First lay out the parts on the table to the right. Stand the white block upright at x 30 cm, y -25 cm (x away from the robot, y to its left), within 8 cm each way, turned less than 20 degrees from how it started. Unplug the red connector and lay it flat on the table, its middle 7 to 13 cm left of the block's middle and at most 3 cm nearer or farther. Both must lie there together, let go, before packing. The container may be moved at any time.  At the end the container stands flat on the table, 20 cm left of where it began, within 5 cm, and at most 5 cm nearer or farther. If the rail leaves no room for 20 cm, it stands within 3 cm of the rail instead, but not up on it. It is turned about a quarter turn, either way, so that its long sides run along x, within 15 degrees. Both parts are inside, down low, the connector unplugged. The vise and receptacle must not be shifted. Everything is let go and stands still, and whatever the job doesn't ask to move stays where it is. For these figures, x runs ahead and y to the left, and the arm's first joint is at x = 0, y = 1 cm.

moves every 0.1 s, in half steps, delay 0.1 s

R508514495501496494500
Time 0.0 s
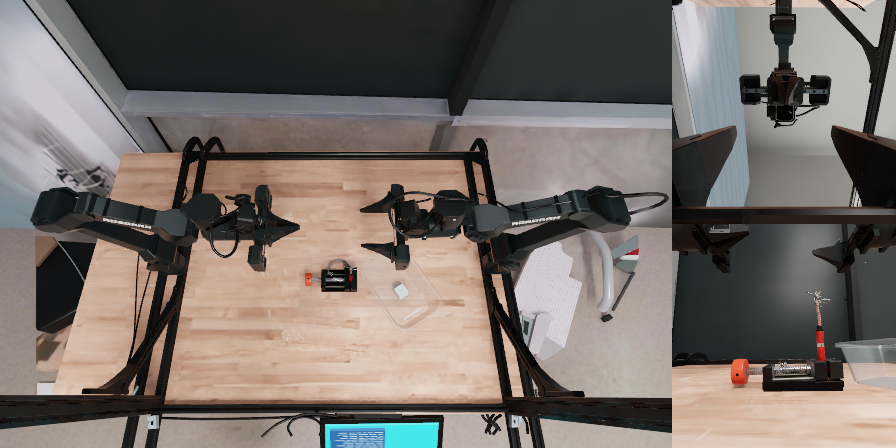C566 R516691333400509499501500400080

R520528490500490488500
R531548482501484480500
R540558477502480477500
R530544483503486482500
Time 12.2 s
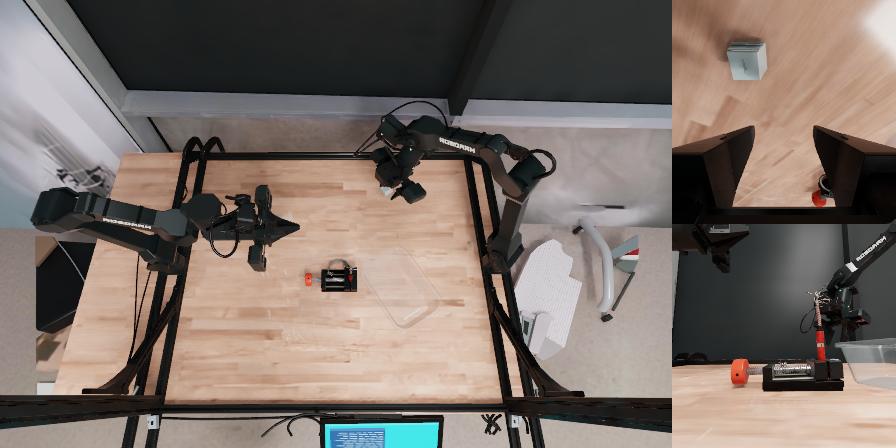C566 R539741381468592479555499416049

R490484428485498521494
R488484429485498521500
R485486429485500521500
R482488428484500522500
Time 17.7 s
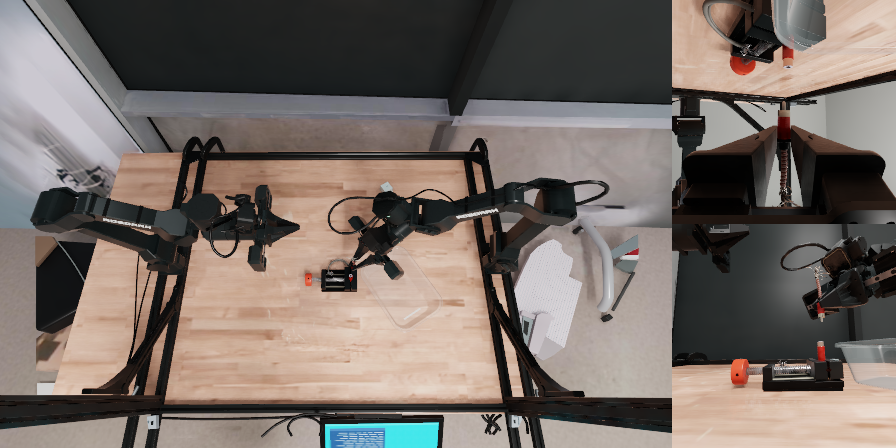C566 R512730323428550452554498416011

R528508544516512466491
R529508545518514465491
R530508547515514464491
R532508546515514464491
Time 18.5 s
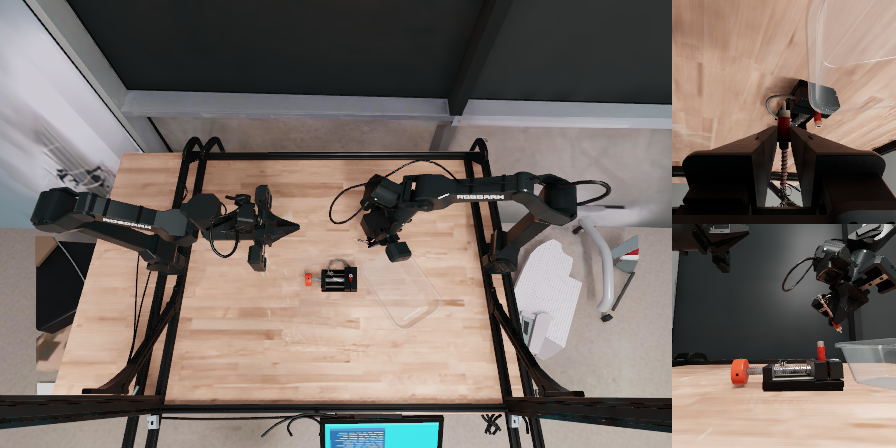C566 R525734341456587477537494407011

R533518548510512463491
R534520549510512463491
R535524551508512461491
R535526551506512461491
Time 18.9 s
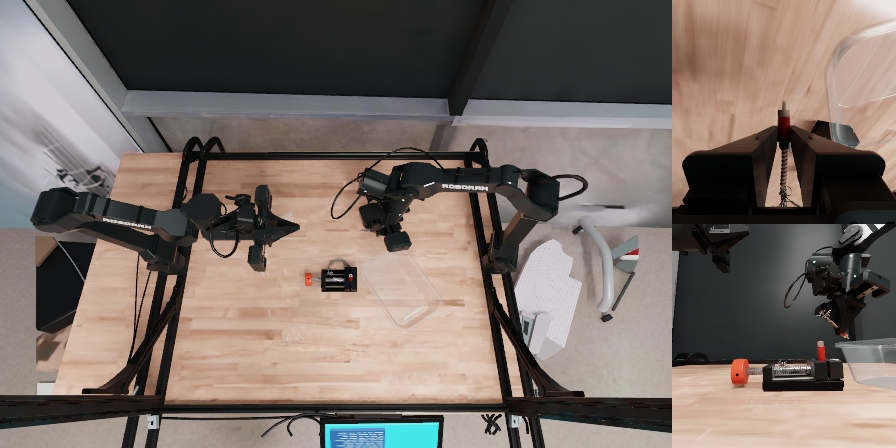C566 R533738351482598487527492404011

R535530551506512461491
R538532552504512462491
R539534553504512462491
R536534553502512463491
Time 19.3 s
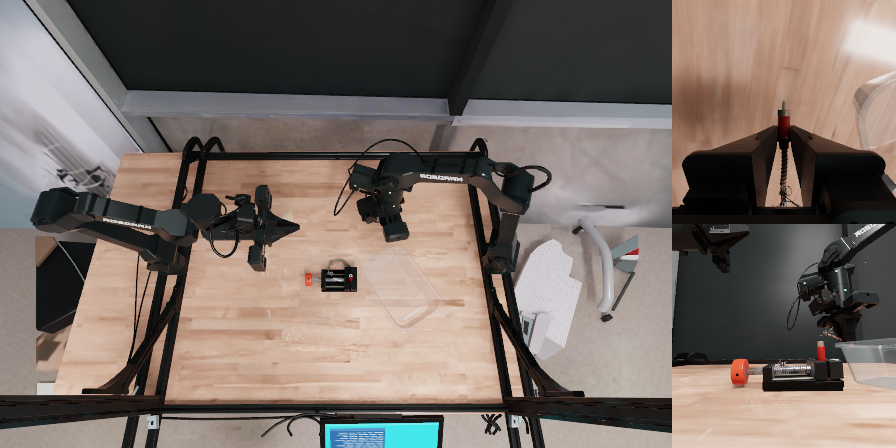C566 R540745362508599489516488402011

R522522534502506477491
R517522522501504483491
R515526519501504483491
R514528522500504481491
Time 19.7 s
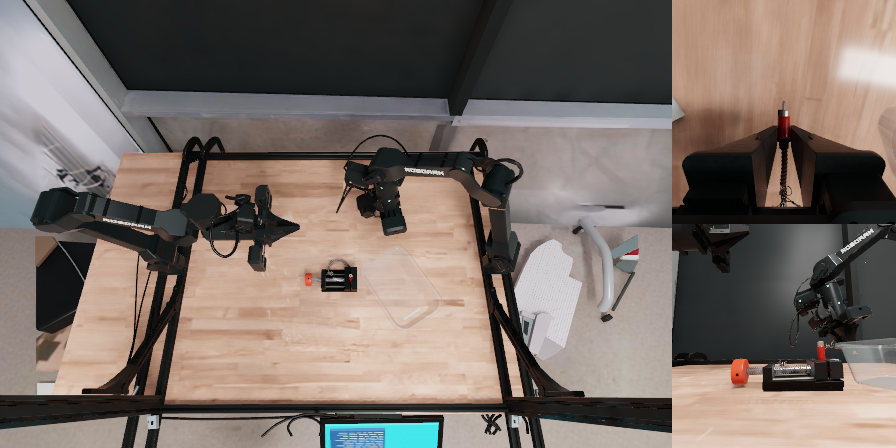C566 R544749367521597489511487402011

R512522519502502485491
R508514512501502490491
R504512507501502494491
R502512506500500496491
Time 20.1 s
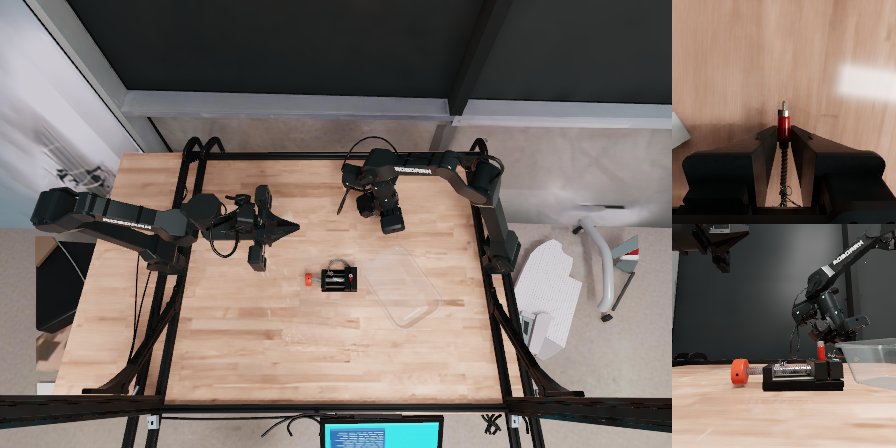C566 R546753370530595490509486401011

R502512506500500496491
R503512505
R503510505502500496491
R502512503501500494491
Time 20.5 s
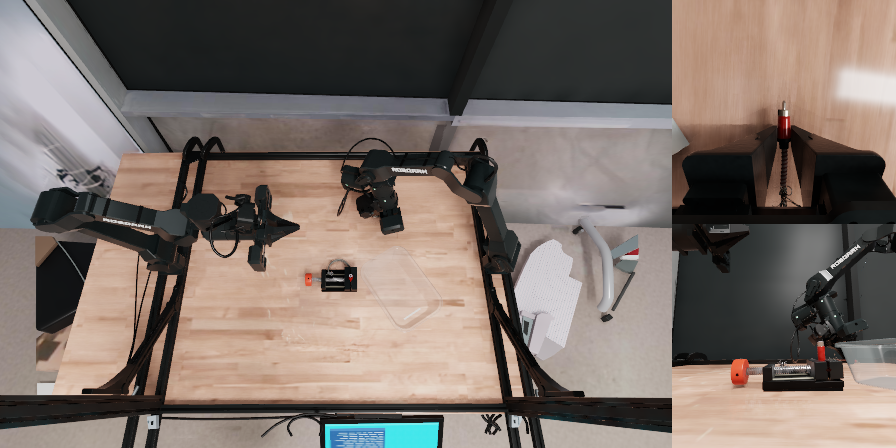C566 R547756370533594489508486401011

R502510503
R499504503
hold
hold
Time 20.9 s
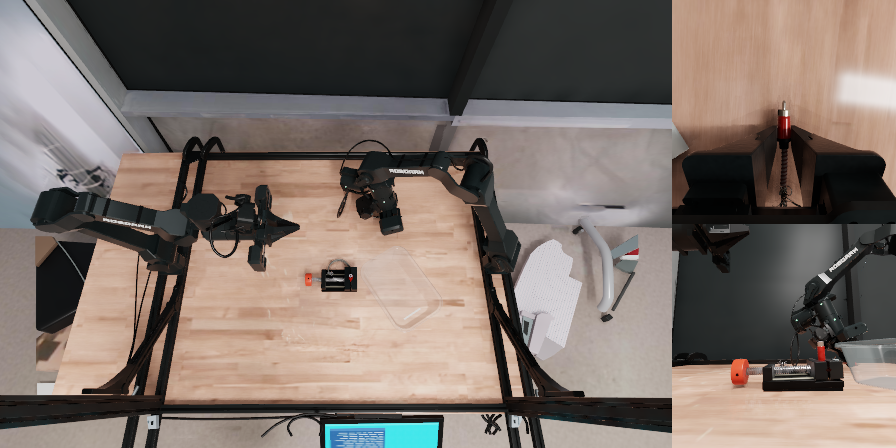C566 R547757371535593490508486401011

hold
R500500500500500500518
R500500500500500500518
R500500500500500500515
hold
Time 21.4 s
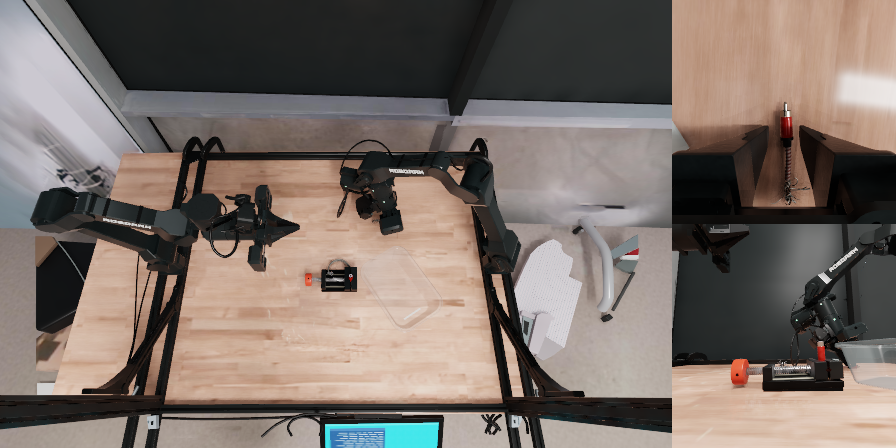C566 R547757371535593490508486401026

hold
hold
hold
R499486503503500508500
R498470504503502515500
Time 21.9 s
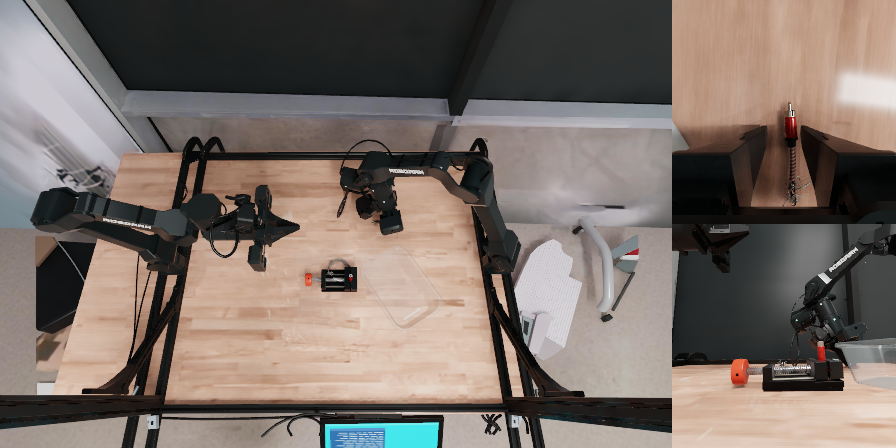C566 R547757371534593490508487401028

R496460512505500526500
R496458519504496533500
R498466527502490537507
R498474534500486538507
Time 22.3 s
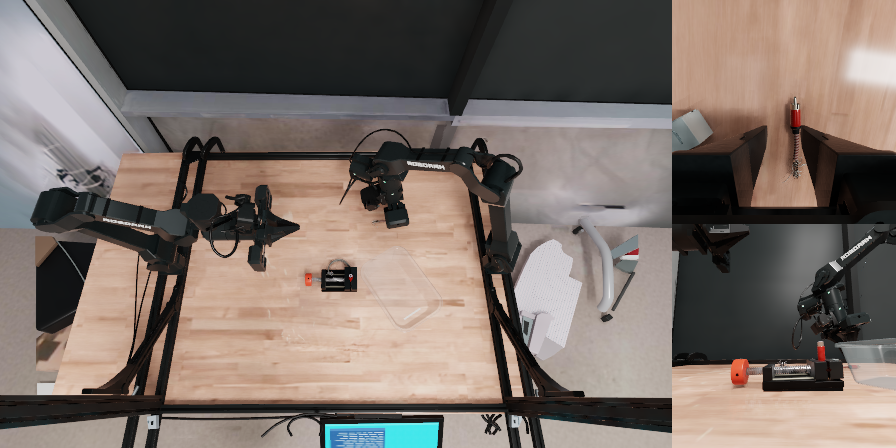C566 R546749374517598493511491401029

R502486537499484536509
R502492539499482536506
R503494541497480535508
R503494541496480534506
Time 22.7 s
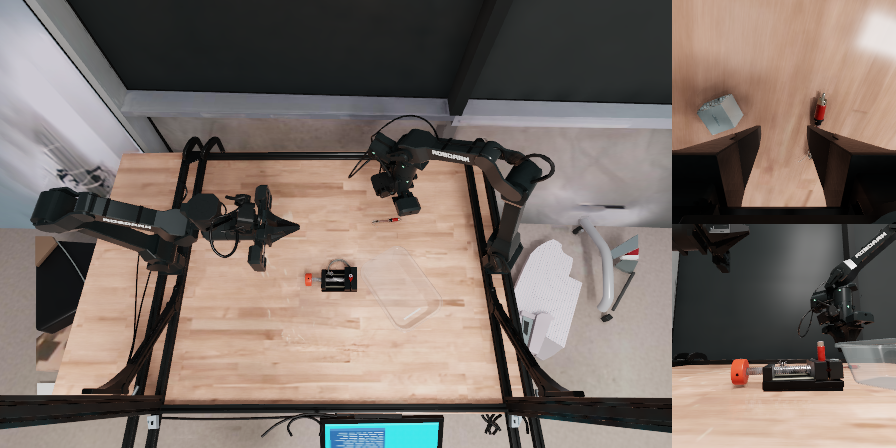C566 R547747381492599492524494403039

R503496541494480532509
R503496541493480533506
R503494538492480531508
R503496531491482527506
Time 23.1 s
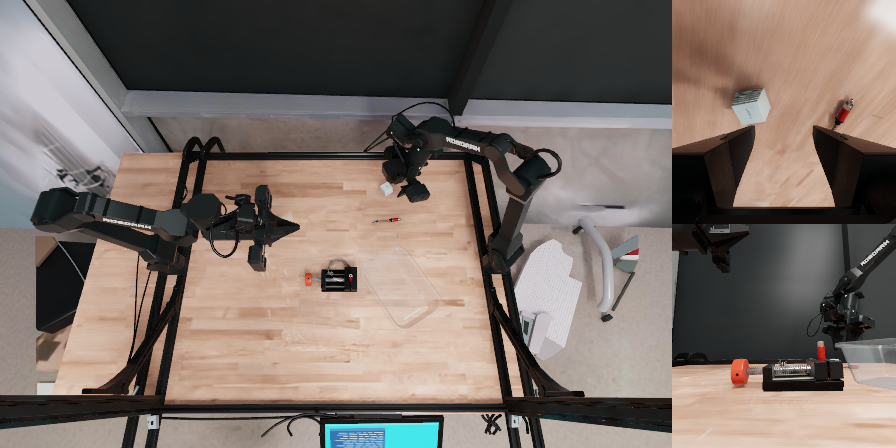C566 R547746391469594483539497408050

R501496523494486520500
R501496521495490518505
R500496519495490515505
R501498513495492510500
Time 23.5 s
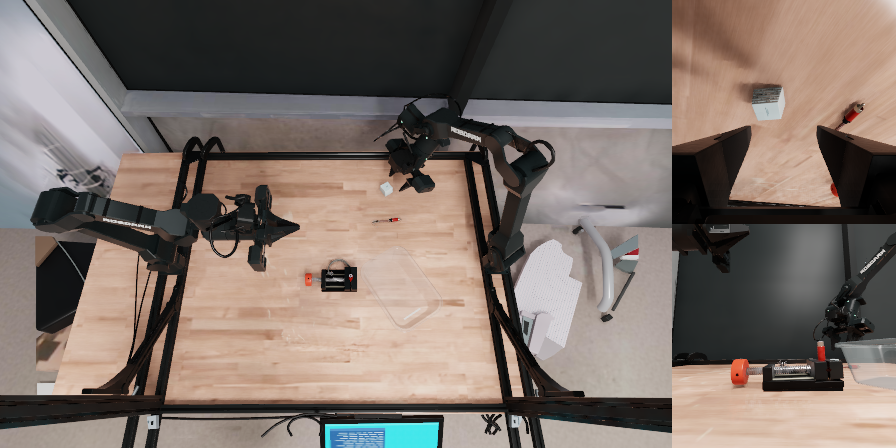C566 R548745395460589477546498411056

R500498512497492509500
R500498512497494509500
R500498512495494510500
R502498511497494509500
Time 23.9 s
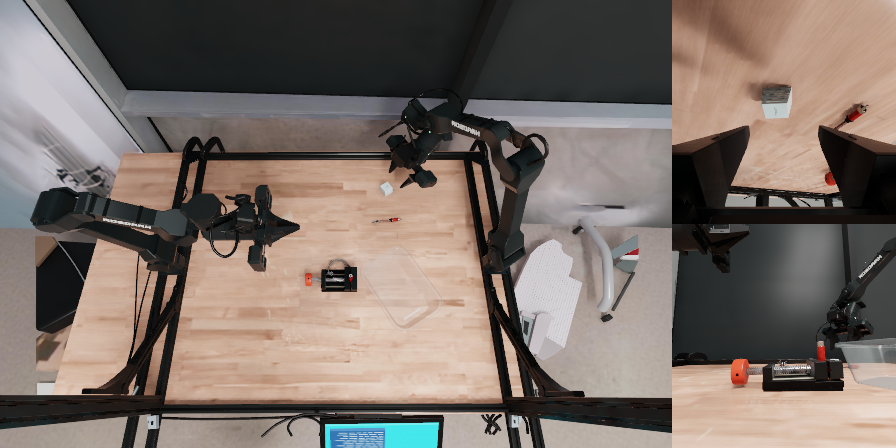C566 R548745397455585472550499413058

R501500509497494507500
R500500504
hold
hold
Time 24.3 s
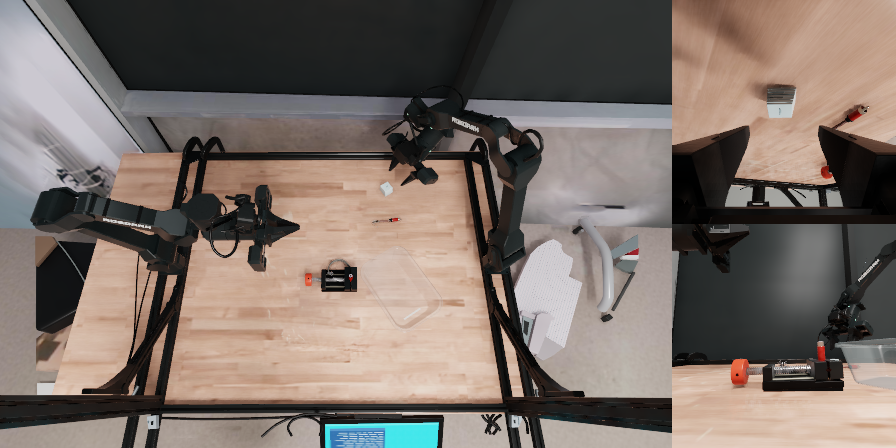C566 R548745399452582469553499415058

hold
R496502498504500495500
R492504495507500488500
R487510491511500481500
R482514490517500475500
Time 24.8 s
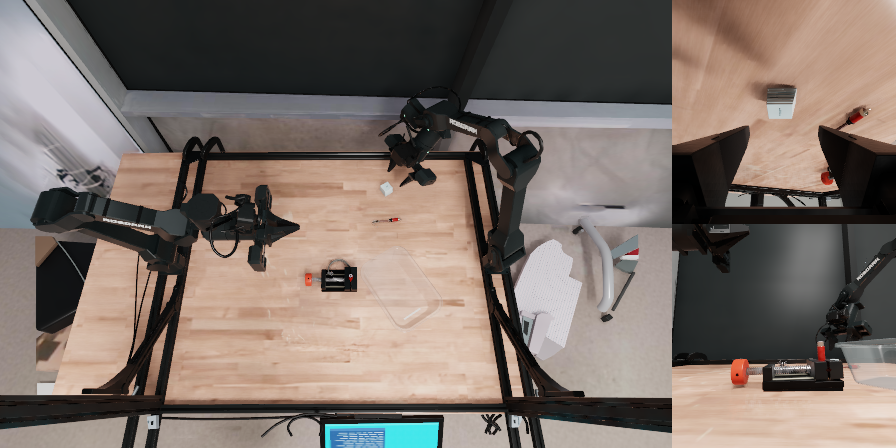C566 R547746398457586472553499415058

R482520490519500471500
R480524491519500471500
R484532494517500475500
R487538494513500480500
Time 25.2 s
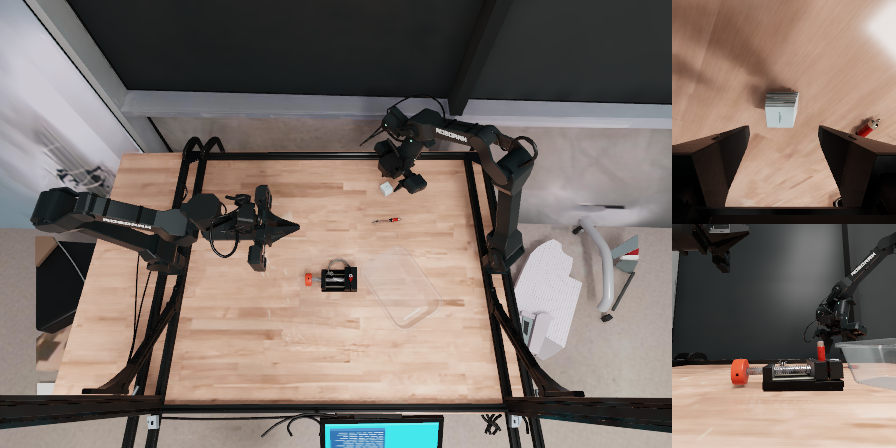C566 R543750396474595483554500416058

R495540496507500486500
R498536497505502492500
R500520500502502496460
R502508499500500500460
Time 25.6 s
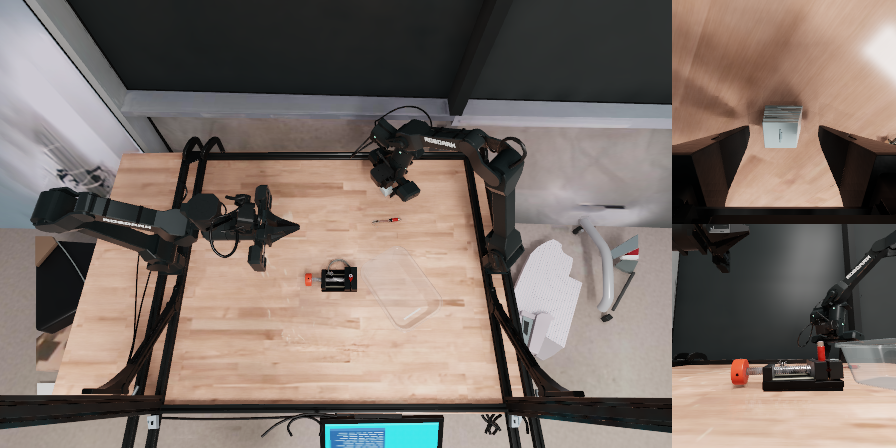C566 R541757395482598489554500416046

R500500500500500500460
R503500501499500498472
R503500501500500500472
R503502501500500500472
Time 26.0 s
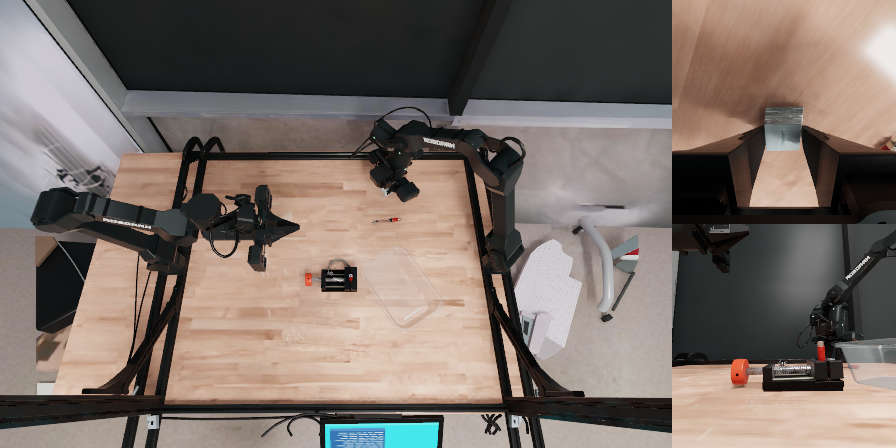C566 R541757395483598489554500416029

R502488499
R502472499
R502452499
R501442502
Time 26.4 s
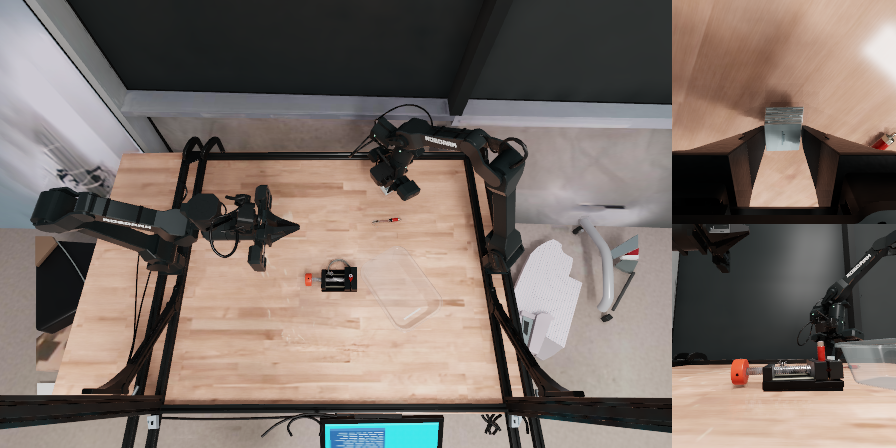C566 R542753395483598489554500416029

R501452502
R502466499
R502484499
R500496500
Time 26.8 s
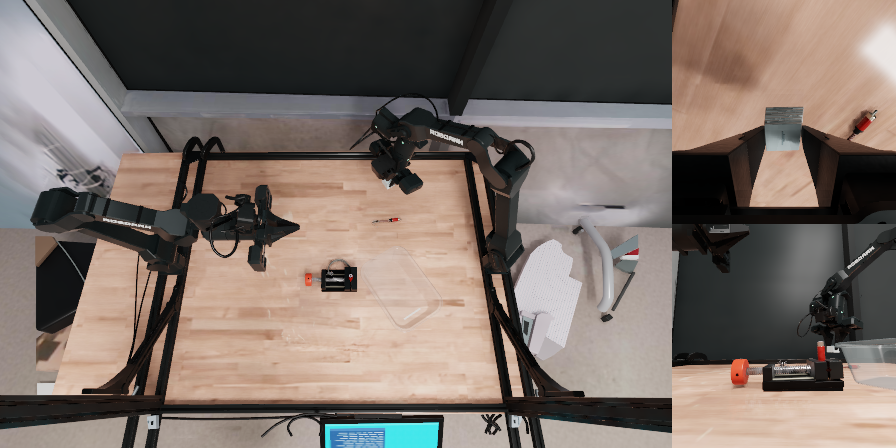C566 R542745395483598489554500416029

hold
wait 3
R505498478
R504494455
R505492437
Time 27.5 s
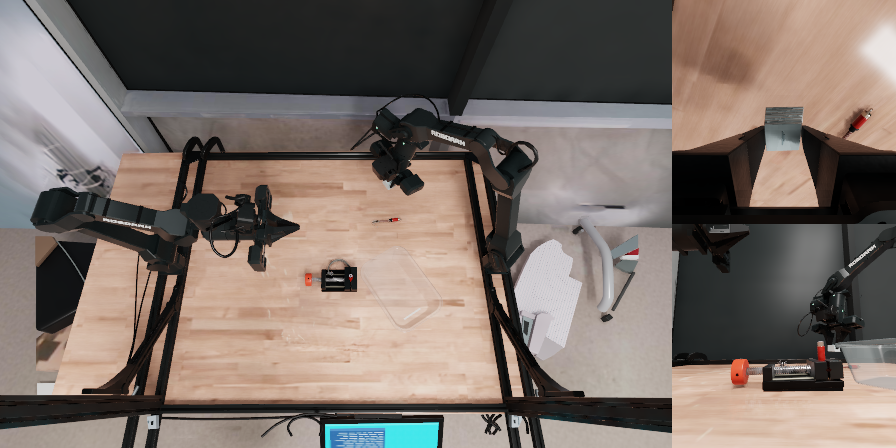C566 R542744392483598489554500416029

R507490429
R507490429
R507490429
R506488427
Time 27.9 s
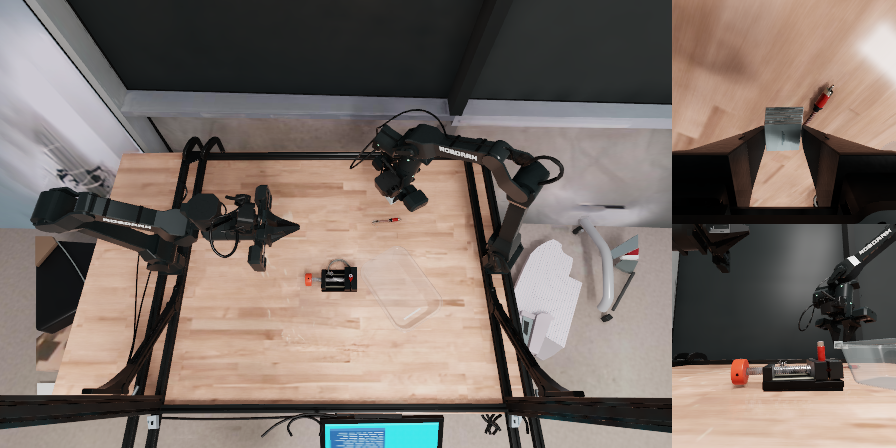C566 R543742377483598489554500416029

R506490427498500501490
R504492455
R504494455
R504490440
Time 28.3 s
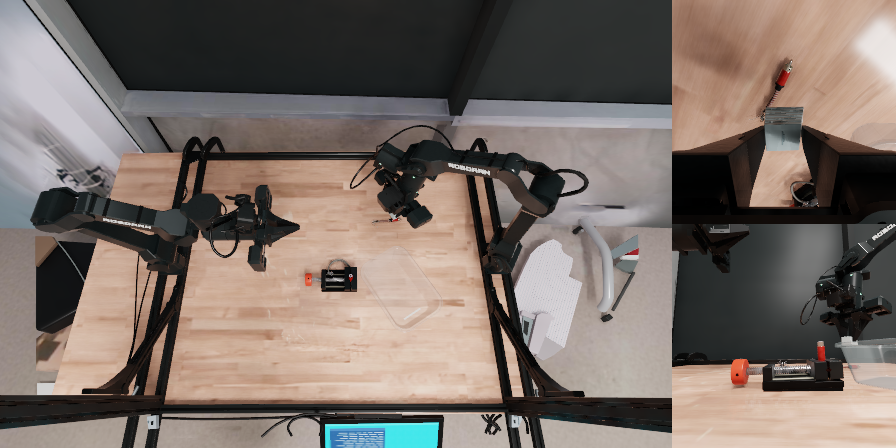C566 R544740366482598489554500416029

R506490425
R504492455
R506496454
R504496440
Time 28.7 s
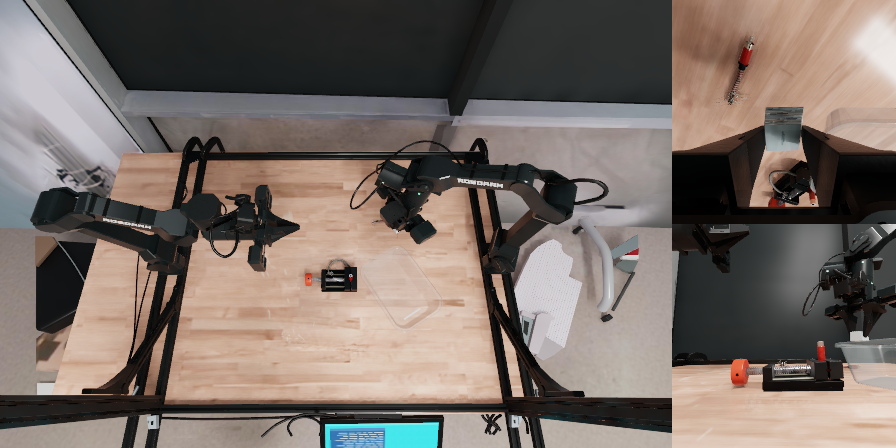C566 R545738354482598489554500416029

R505494426499500498490
R504496455
R506498454
R507500441498502501490
